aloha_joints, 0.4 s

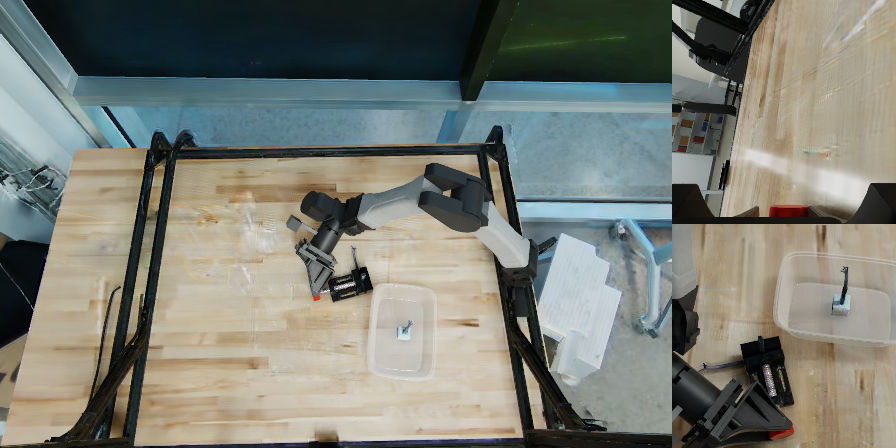R joints -15 133 82 3 -61 22, 487 31 29, 53 76 -36, 12 -50 -86, 42. Camera 446 319 1074, -1 -40 -92, -100 1 0
[-0.263, 2.324, 1.424, 0.046, -1.065, 0.392, 0.57]

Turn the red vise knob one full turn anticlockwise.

[-0.235, 2.253, 1.469, -0.164, -0.911, 0.156, 0.70]
